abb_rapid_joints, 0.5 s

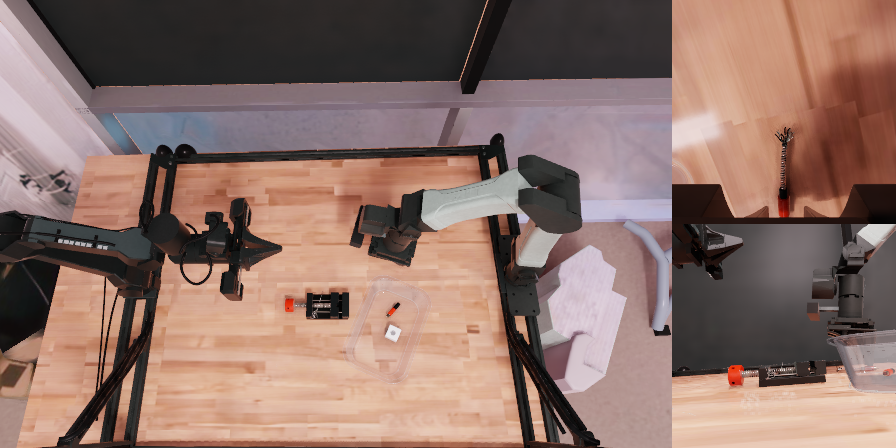R joints -9 99 57 -40 1 6, 270 -44 25, 13 -4 -99, -27 -96 1, 30. Camera 427 323 1072, 1 -40 -92, -100 1 -1
MoveAbsJ [-9.5,99.2,56.9,-39.9,1.3,6.0], vmax, fine, tool0;
g_MoveTo 30.4;

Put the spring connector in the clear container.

MoveAbsJ [-9.1,101.2,57.5,-39.5,1.1,6.4], vmax, fine, tool0;
